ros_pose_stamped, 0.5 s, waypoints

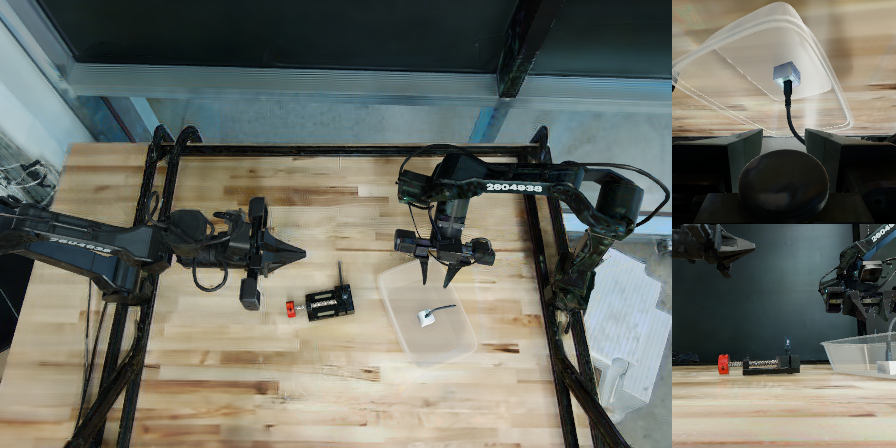R 284 -2 112, 12 70 -71, -99 14 -4, 37. Camera 467 297 1029, 1 -42 -91, -100 -2 -1
pose: {position: {x: 0.2837, y: -0.0023, z: 0.1119}, orientation: {x: -0.612, y: 0.692, z: 0.239, w: 0.299}}
gripper: {position: 0.0370}

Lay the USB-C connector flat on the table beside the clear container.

pose: {position: {x: 0.2847, y: 0.0040, z: 0.0952}, orientation: {x: -0.649, y: 0.669, z: 0.252, w: 0.259}}
gripper: {position: 0.0357}
